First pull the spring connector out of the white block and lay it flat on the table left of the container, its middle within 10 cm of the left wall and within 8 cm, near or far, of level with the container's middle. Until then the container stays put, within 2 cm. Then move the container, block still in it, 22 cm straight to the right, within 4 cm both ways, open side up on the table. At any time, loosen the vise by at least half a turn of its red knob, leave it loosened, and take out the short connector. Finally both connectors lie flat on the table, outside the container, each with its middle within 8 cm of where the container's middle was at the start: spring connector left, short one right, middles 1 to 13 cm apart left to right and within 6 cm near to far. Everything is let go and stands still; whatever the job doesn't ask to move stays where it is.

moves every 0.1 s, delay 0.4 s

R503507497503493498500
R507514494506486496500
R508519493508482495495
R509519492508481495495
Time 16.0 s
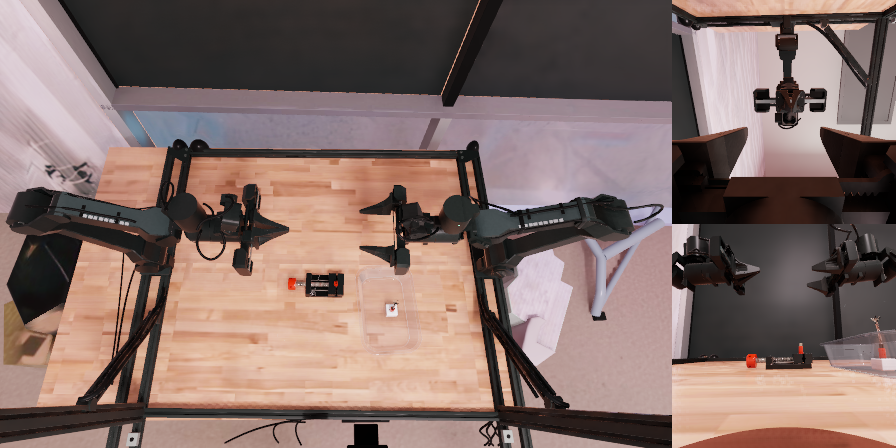C566 R520690331401510503497499400080

R509518493507481495494
R509519492507481495500
R509520493507482495495
R509520493508482494500
R509518493507482494495
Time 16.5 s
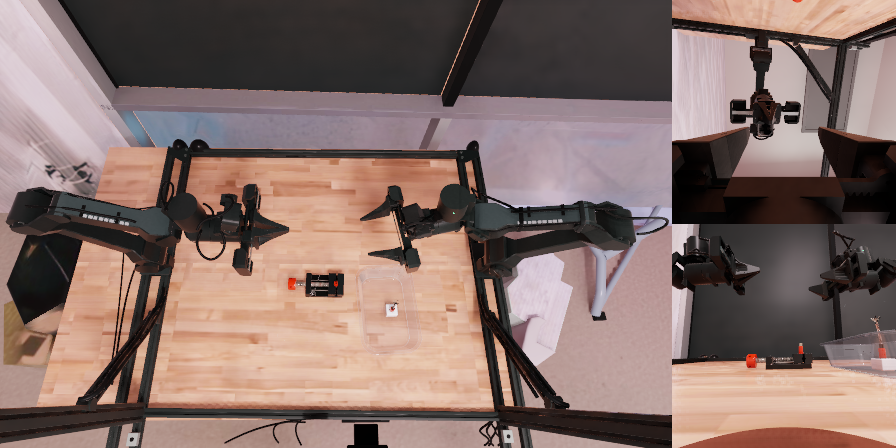C566 R523696328404517479522507403075

R509518493507482495500
R510519493507481495495
R510519494507481495500
R510518493507481495500
R509518493507482495500
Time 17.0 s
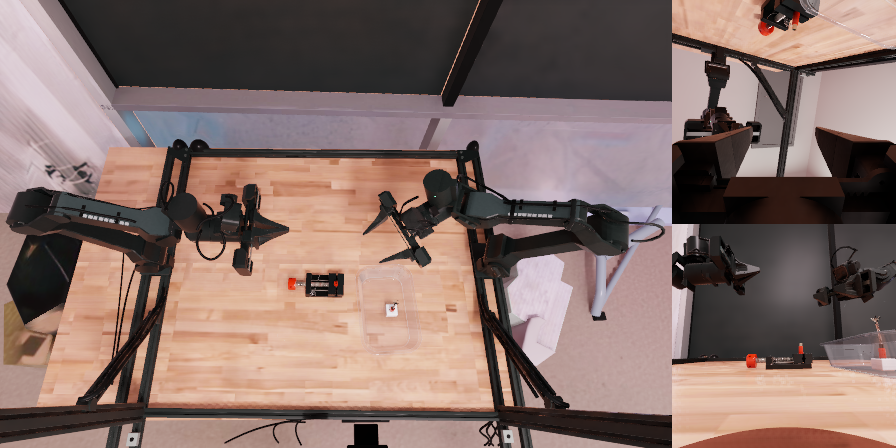C566 R528706325417529453552514416068

R509518493507482496495
R509518493506482496495
R509518493506482495494
R509517493507482495500
R508517492507482495495
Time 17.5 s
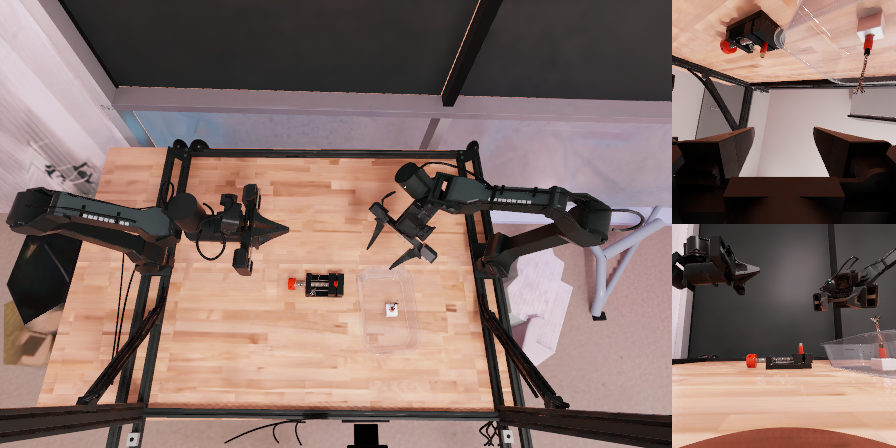C566 R534716321441543432579517442063

R508518491507482495500
R508518491507482495500
R508517490507482495500
R507517490507482495495
R507517489507482495495
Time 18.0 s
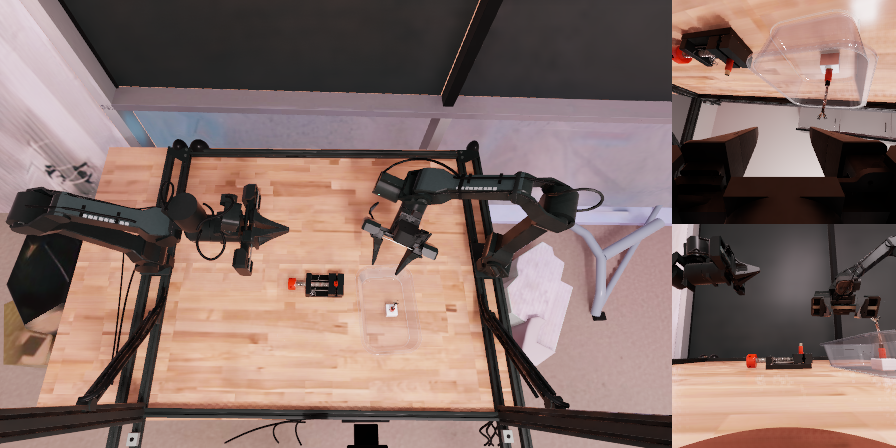C566 R538723318465553423594515468056

R504510494504489497500
R504508494504491498500
R504509493504490497500
R504510492505489496500
R502505496503493498500
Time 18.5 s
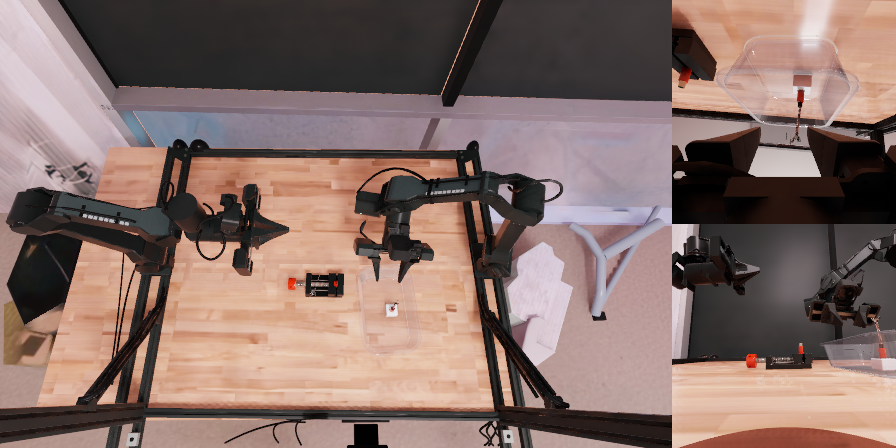C566 R542731313493563423600509499051

R501504497502495499495
R502505496502495499495
R502505495502494498500
R502505496502494498500
R501504496502494499500
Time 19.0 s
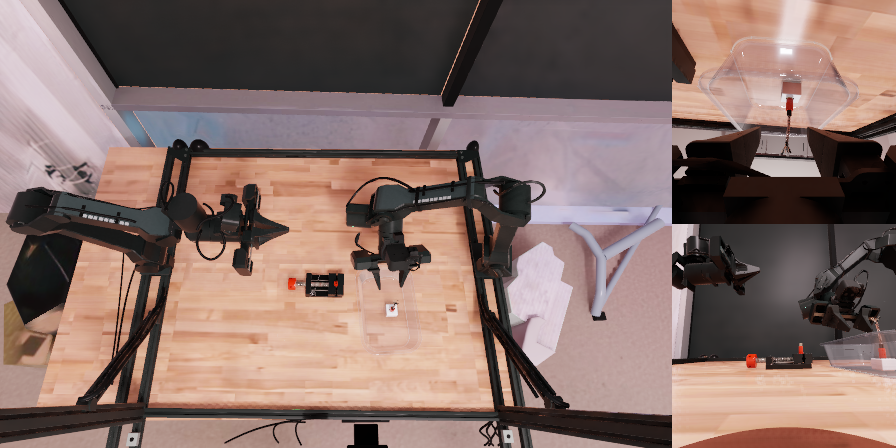C566 R543735311507568427599505513050

R502505496502495499500
R501503497502496499500
hold
hold
hold
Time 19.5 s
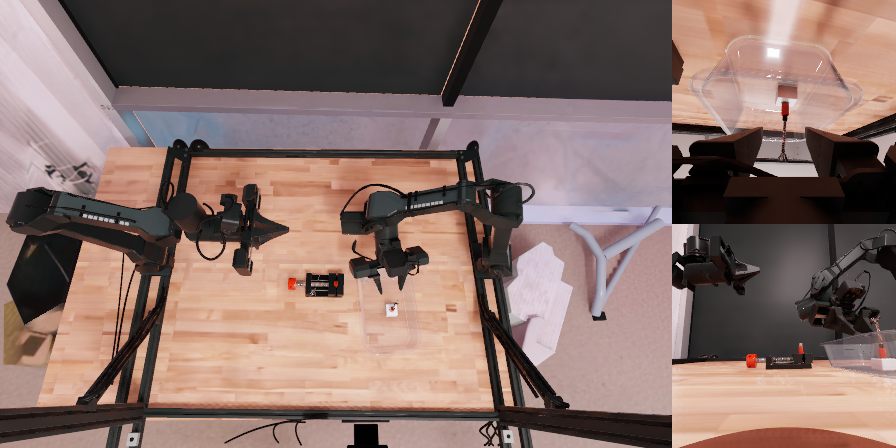C566 R544737308516570430597502524046

hold
R502508492499500500495
R503515484499500500495
R504519479499500500492
R503518480499501500494
R504515484499501499494
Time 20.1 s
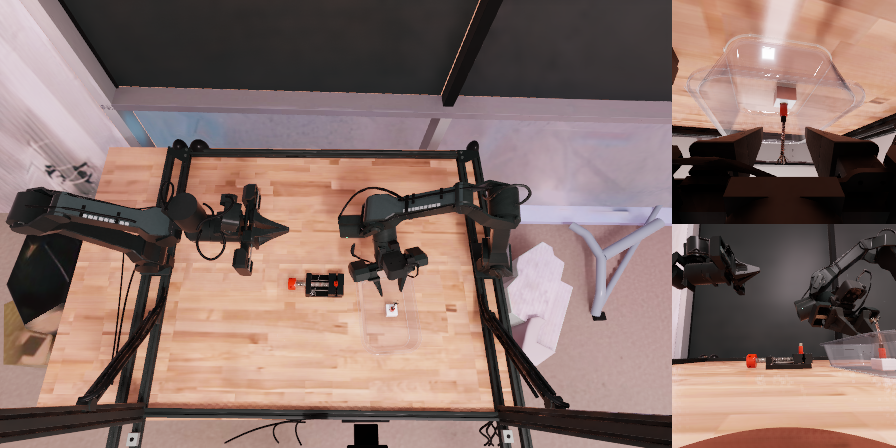C566 R544739307518570431597501526045

R503511489
R502506494500500499464
R500502498500500500465
R500500499500500500478
R500499500500500500490
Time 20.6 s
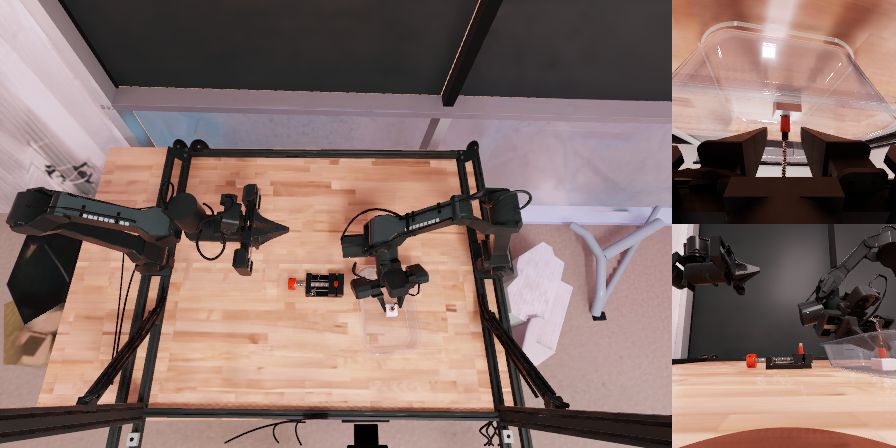C566 R546746299517570430597501525036

R500499500500500500490
R500500500500500500490
R501494500
R500488500
R500480500
R500475500
R500472500
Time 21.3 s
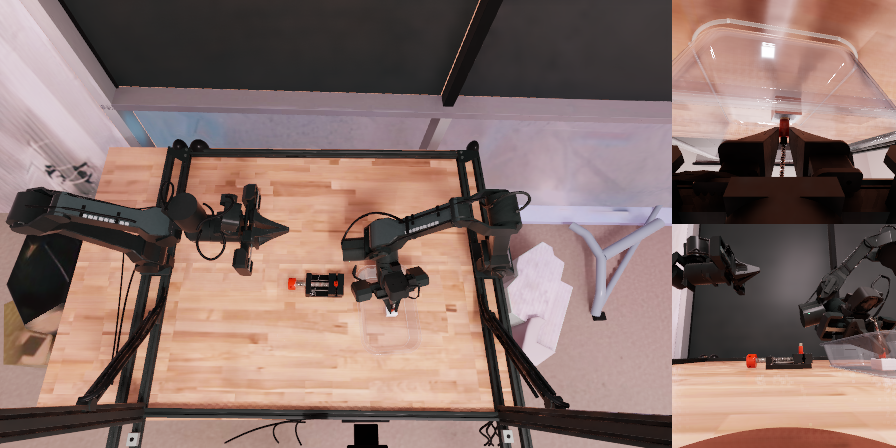C566 R546747298518570430597501525010

R501472500
R501483500
R500494500
hold
hold
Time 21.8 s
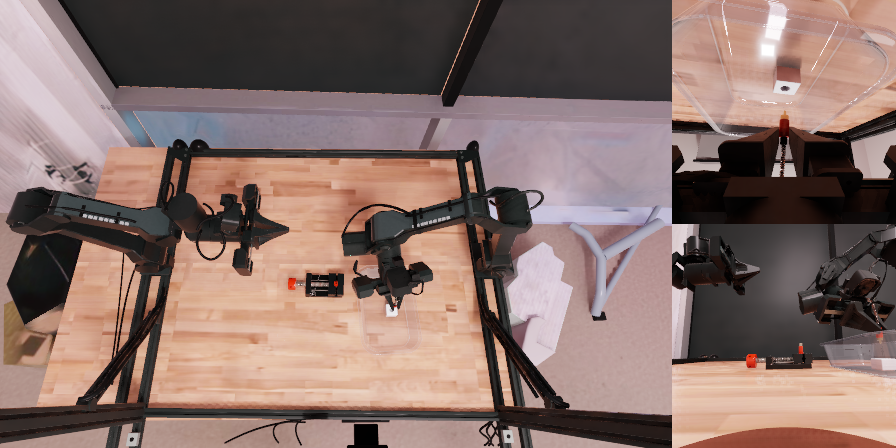C566 R546736298518570430597500525010

hold
hold
R497497491506498504490
R493494483512495508490
R490495477516494510490
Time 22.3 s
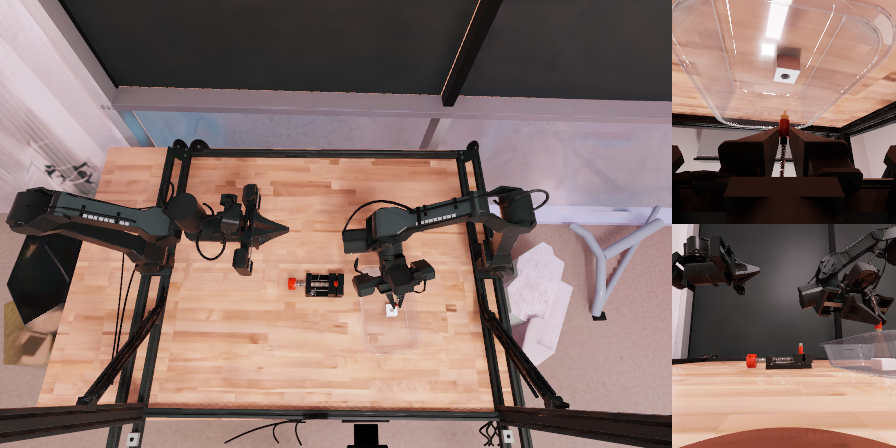C566 R546733298518570430597501525010

R489498477516495510490
R489499477516495510490
R489499477516495510490
R488500478517495510490
R489501478517495510490
R489500477517495510490
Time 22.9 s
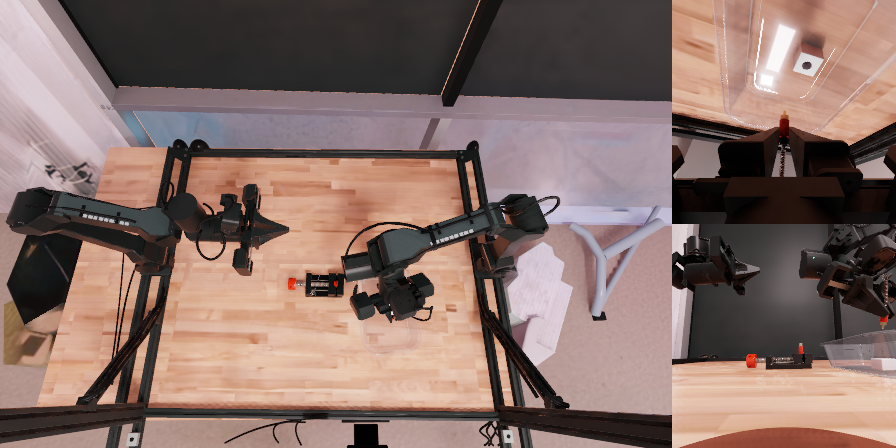C566 R542732288512587452593507536010

R489500477517495510490
R488499477516495510490
R489500478516495510490
R490502480517495510490
R490504482517495510490
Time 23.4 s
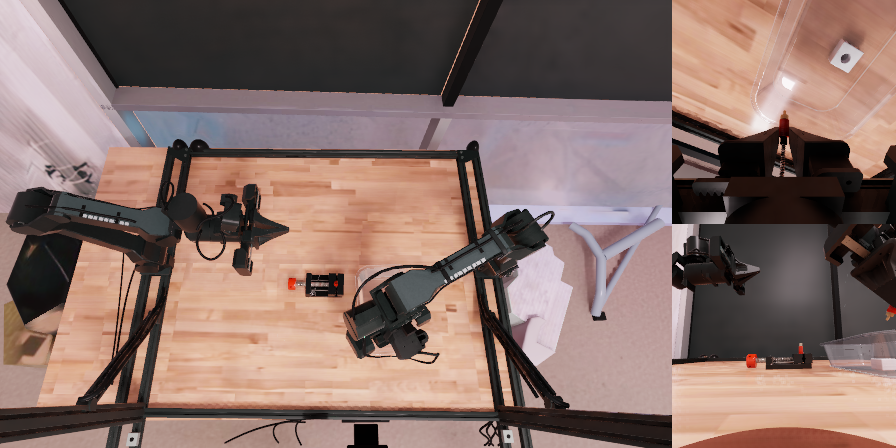C566 R536732277500598480587510548010

R491507485517494510490
R491509487517495510490
R492513491517495510490
R493516495517495511490
R496521498516494510490
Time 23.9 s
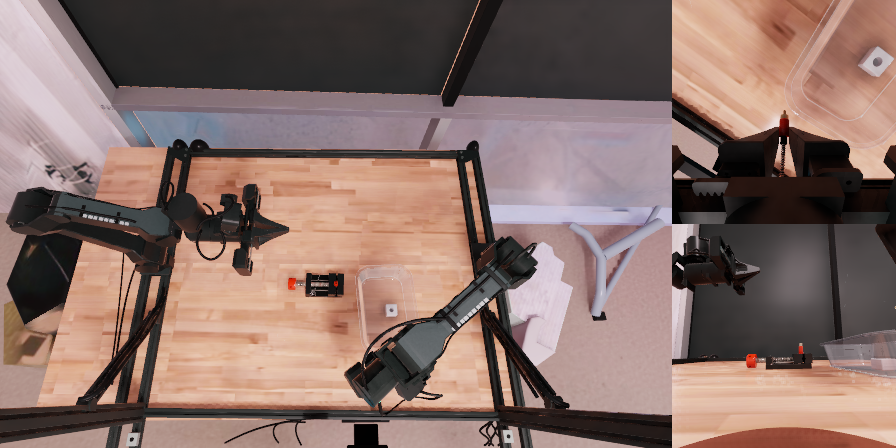C566 R532734267485599505580509559010

R497524501516495510490
R498517503510497506490
R498514502508498505490
R498514501508498505490
R498515501509497505490
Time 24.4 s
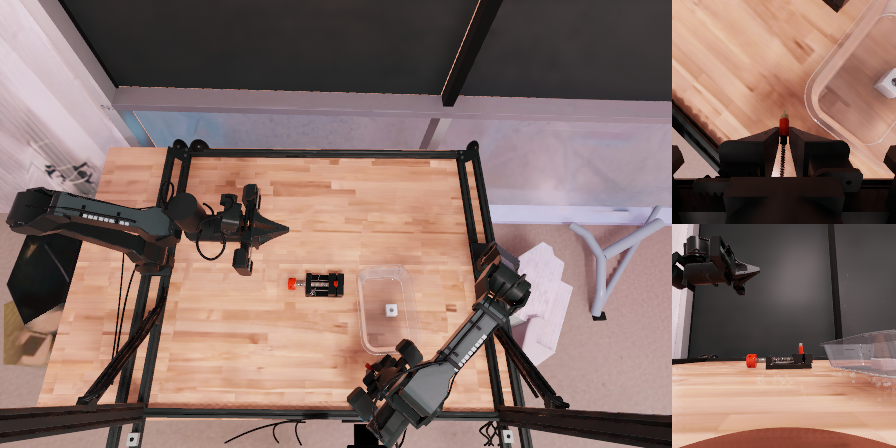C566 R529743265465588532572503570010

R499510501506498503490
R500509501
R500508500
R500508501
R500506500
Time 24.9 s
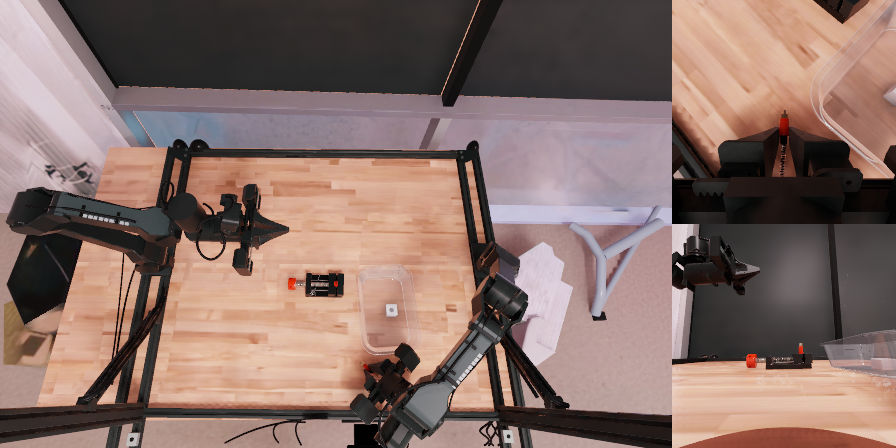C566 R528749265457581541569500573010

R500507501
R499507501
R500507500
R500504500
R500502501
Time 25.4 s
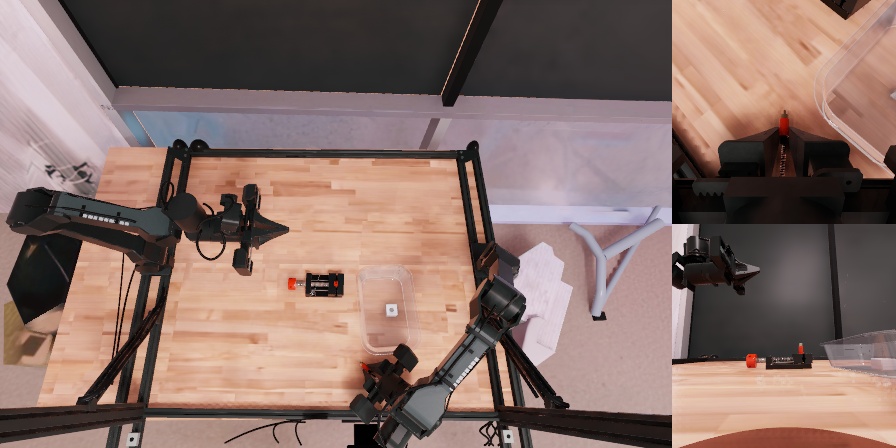C566 R528753265457580542568499573010

R500502500
R501502501
R501502501
R501502501
R500502501
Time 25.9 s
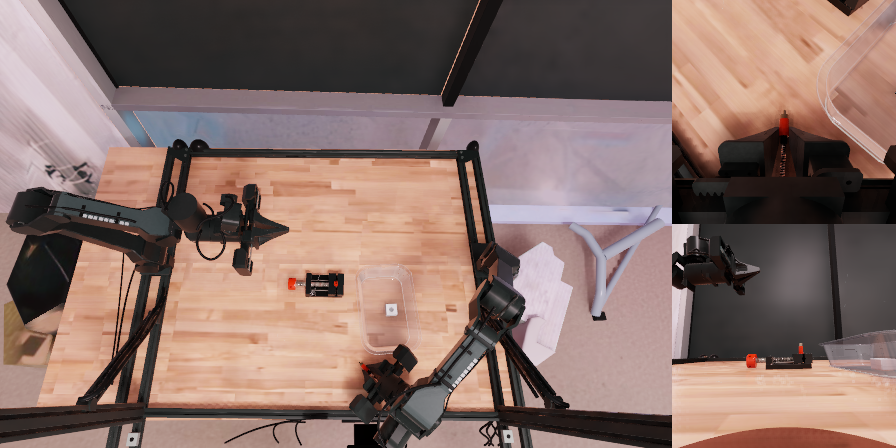C566 R528754265456580541568500573010

R501502501
hold
R501502501
R501503501
R500502501
R501502501
R500501500500500500514
R500501501500500500511
R500501500500500500509
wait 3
R501491501499502499507
R501480501498503498507
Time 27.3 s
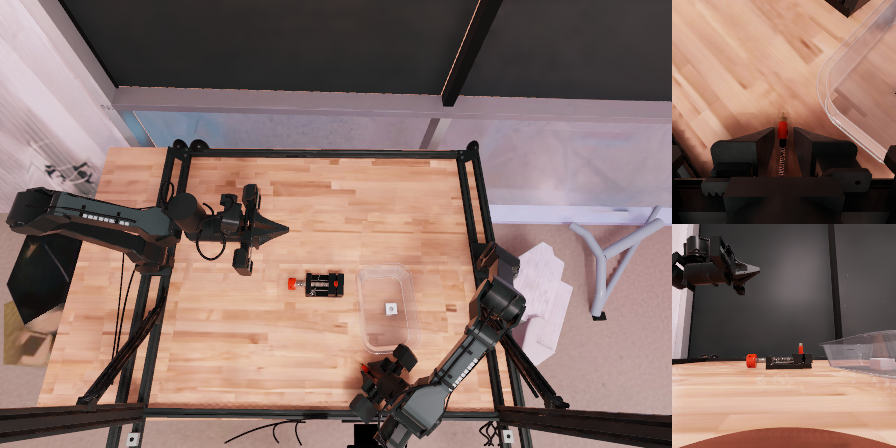C566 R527754265456579542568500573019

R502476502494509496508
R502475502491514495500
R502477502490517494506
R503478502490517494500
R503479504491516494506
R504481505490516494505
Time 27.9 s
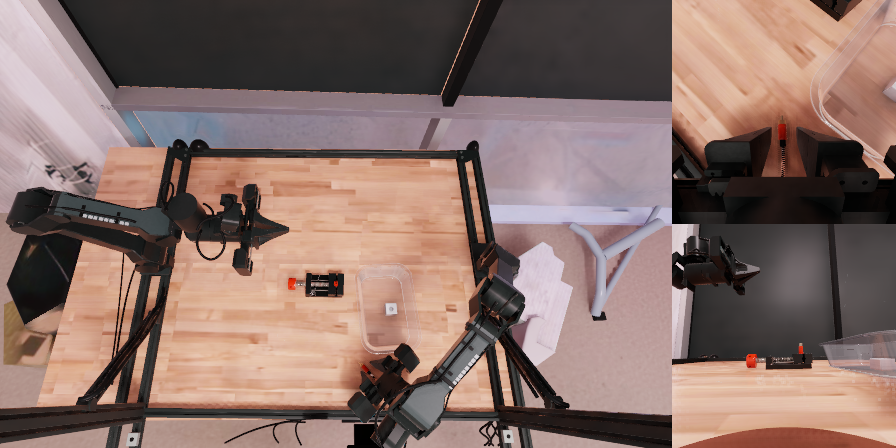C566 R528748266463583541574500567028

R504484507491517495506
R505486508492517496500
R505489510494518499500
R505492510495519501500
R506495511495520503500
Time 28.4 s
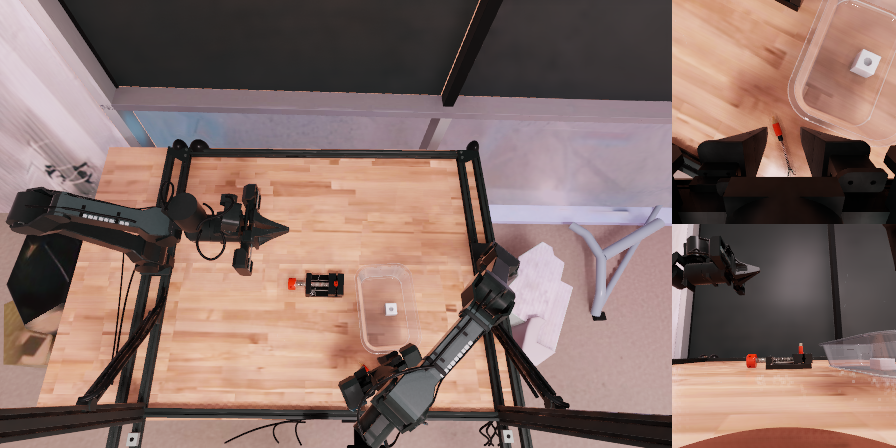C566 R530738268485593534592500540037

R506496512495520503500
R507497513495520502500
R507498514496520502500
R507499514496519502500
R507499514496519503500
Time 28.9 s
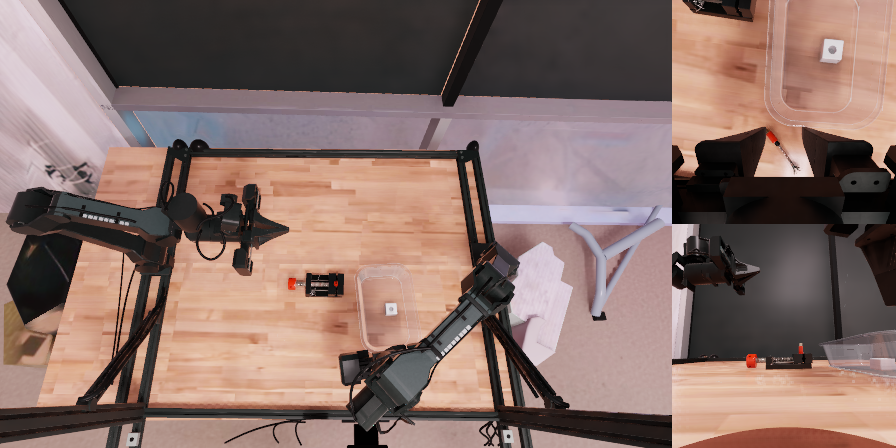C566 R533735273494595530599503511039

R507498514496519503500
R507499515496520502500
R507498515495520502500
R507498514495520503500
R507499514496520503500
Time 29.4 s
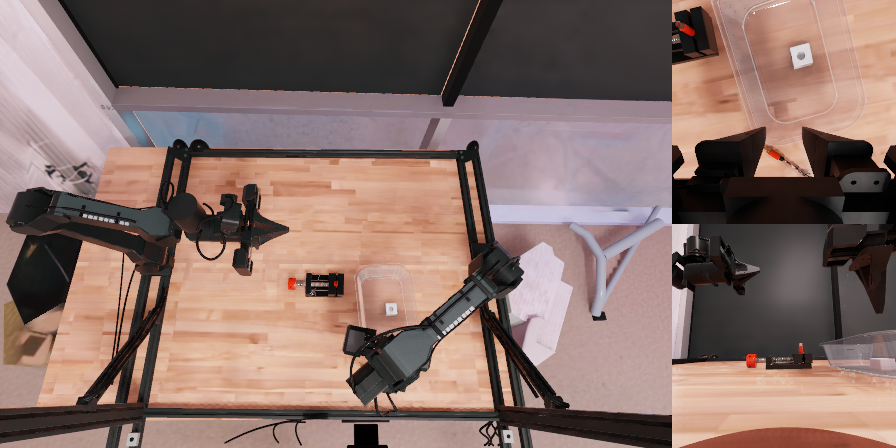C566 R536734280500597526597506477039

R507499515496519503500
R507498514496519503505
R507499515496520502505
R507500514496520502500
R506499514496520502500
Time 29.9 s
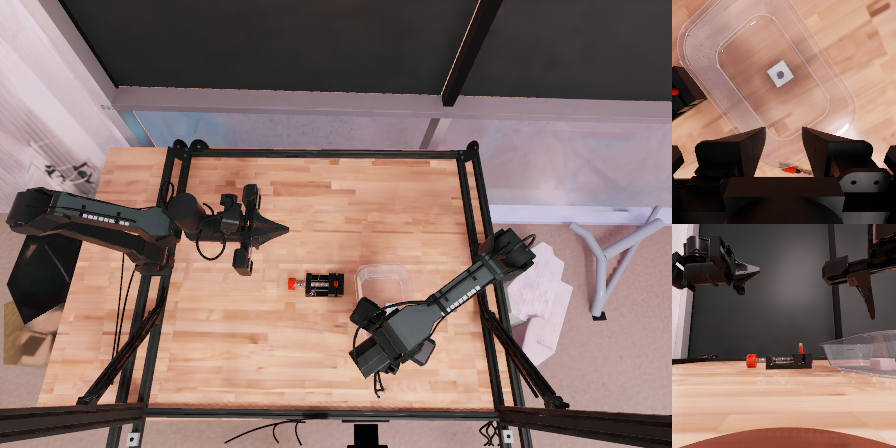C566 R540734287503598519583508445039

R505500512495519503500
R505501511495519503500
R505503510496520503500
R504504510496520502500
R503506508496519502500
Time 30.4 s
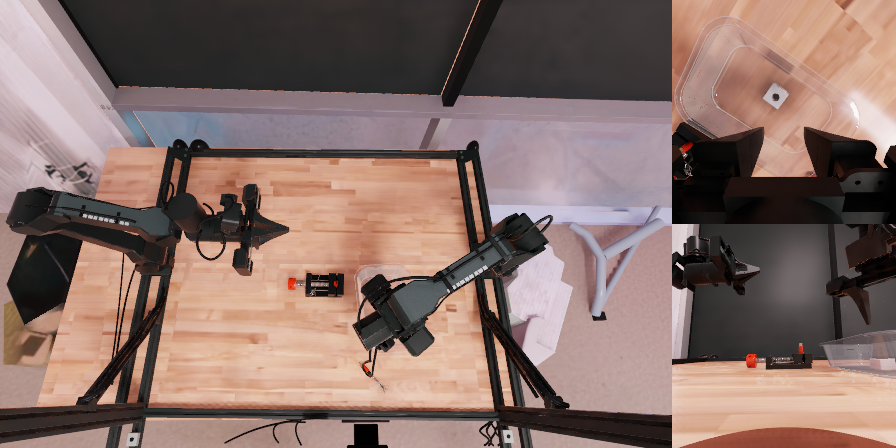C566 R544734295505599511557506418043

R502506506496516502500
R501505503498512502500
R501504501498509502500
R500504501498508502500
R500505500498507501500
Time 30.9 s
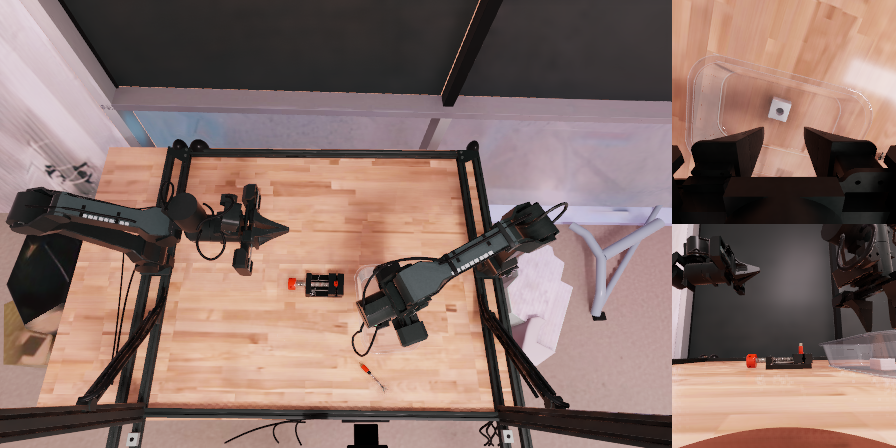C566 R546737299504600504530503404043

R499504500498508501500
R499504500498508501500
R500502500499504501500
hold
hold
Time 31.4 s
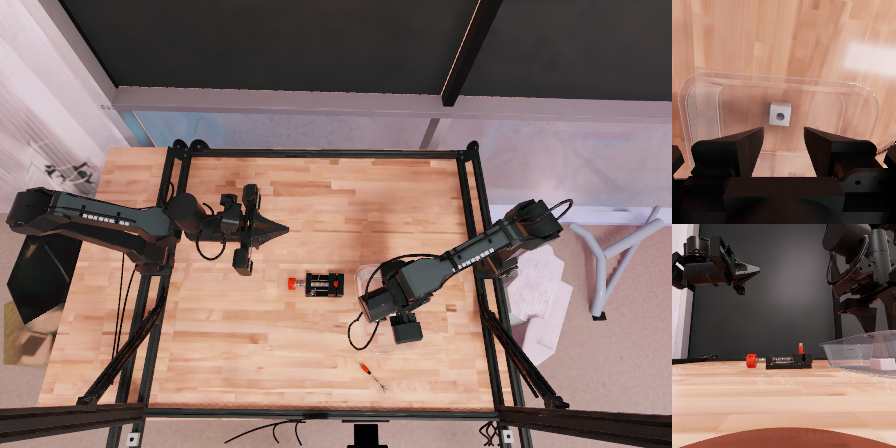C566 R546740299502600501513500401043

hold
hold
hold
hold
hold
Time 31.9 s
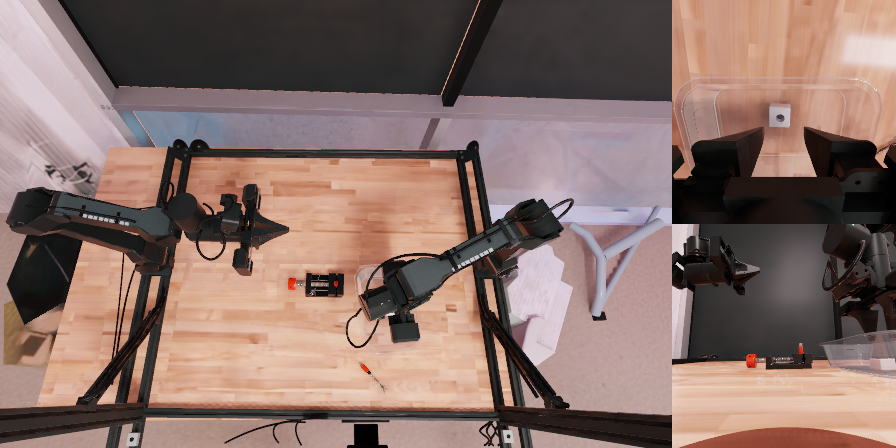C566 R546741299501600500509499400043

R499511501
R499521501
R500517501
R500514501500501500500
R499515501
R500517502
R499510501
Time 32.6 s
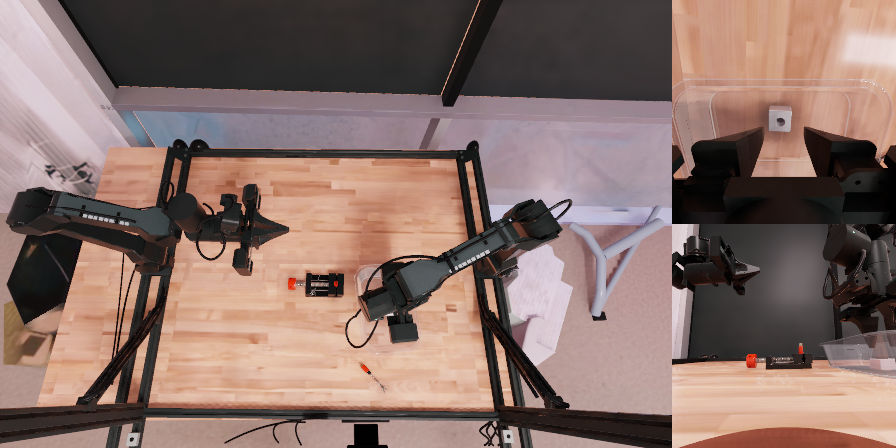C566 R546746299501600499509499400043

R499508500
R500508500
R501509500
R500505501
R500502500500500500466
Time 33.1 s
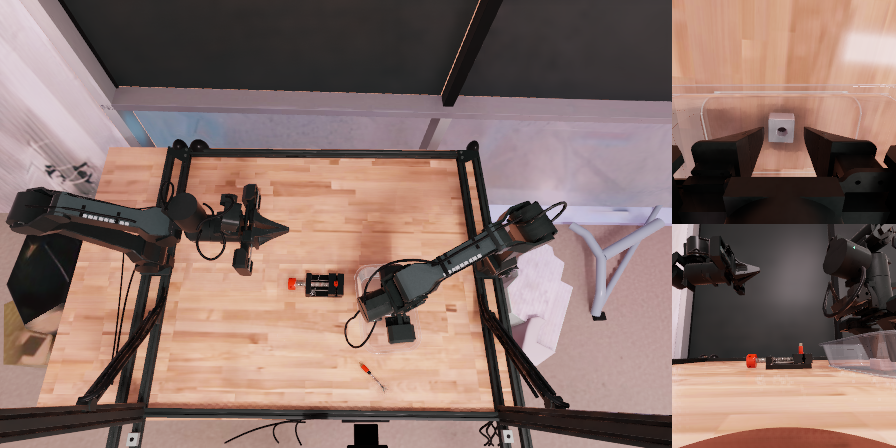C566 R546751300501600499508499400043

R501501500500500500466
R501501500501500500477
R500501501501500500482
R500500501500500500482
R500501500500500499481
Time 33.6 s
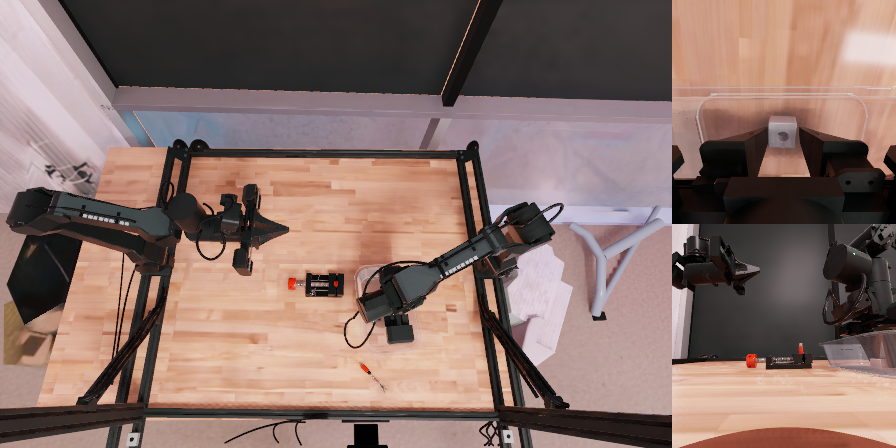C566 R546753300500600499508499400029

R501496500
R501490500
R500492500
R499497500
hold
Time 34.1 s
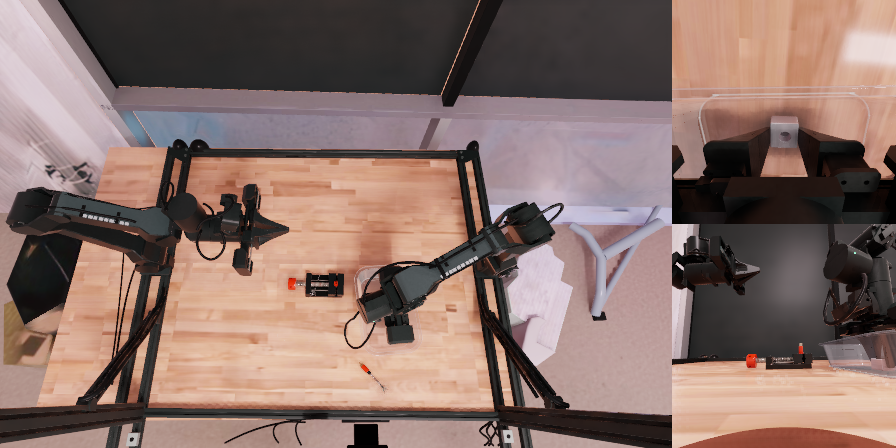C566 R546753300501600500508500400029

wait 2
R499500513
R500500526
R500501535
R500500536
R500500535
